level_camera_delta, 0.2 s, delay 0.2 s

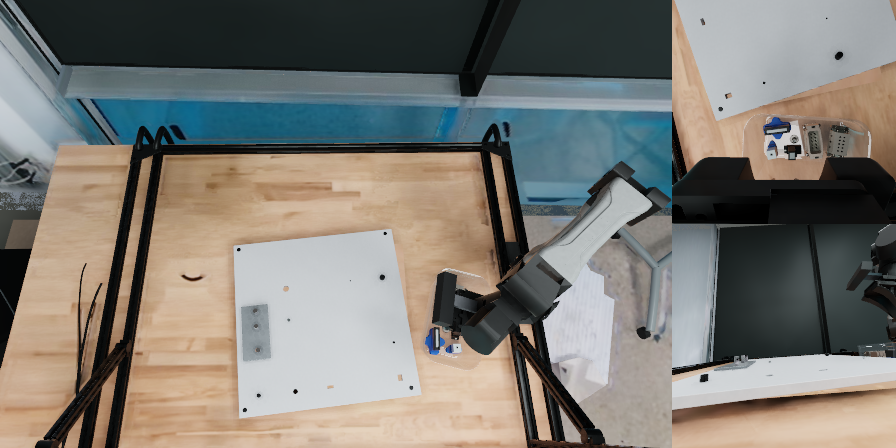R 287 926 179, -30 95 4, 20 3 98, 22. Camera 1057, 1 92 40, 100 -1 0

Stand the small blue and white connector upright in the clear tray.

R527478521502506488502
